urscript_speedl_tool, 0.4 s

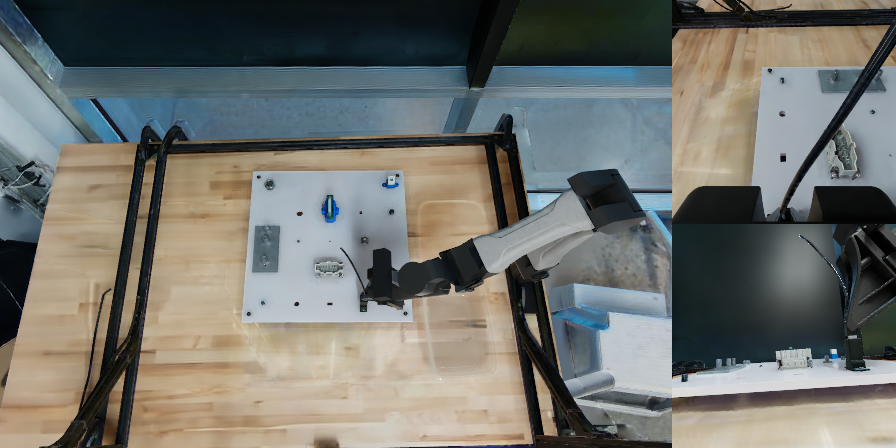R 53 993 246, -84 55 2, 2 0 100, 6. Camera 1083, -1 92 39, 100 1 0

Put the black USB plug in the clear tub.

speedl(in_tool([0.009, 0.001, -0.005, 0.00, -0.01, -0.01]), a=5)
rq_move(255)
